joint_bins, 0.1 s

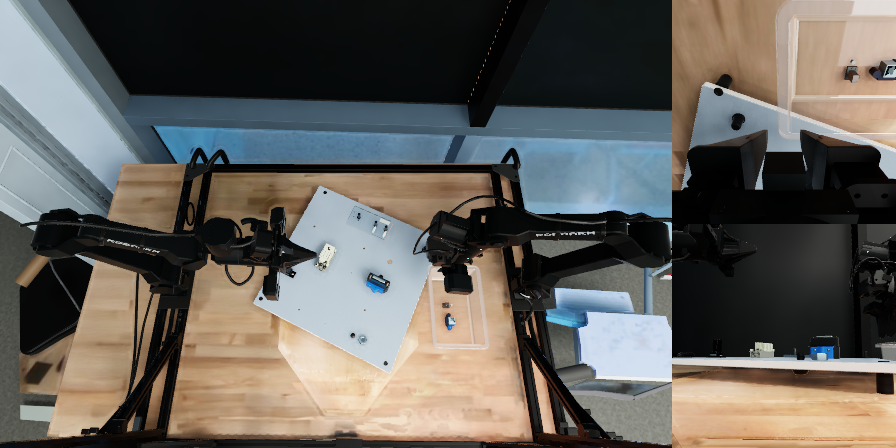R joints -11 68 43 -50 -3 -11, 227 -37 91, 27 0 -96, 0 100 0, 31. Camera 473 305 1056, 2 -42 -91, -100 -2 -1

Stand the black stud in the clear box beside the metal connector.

116 138 132 133 124 117 114
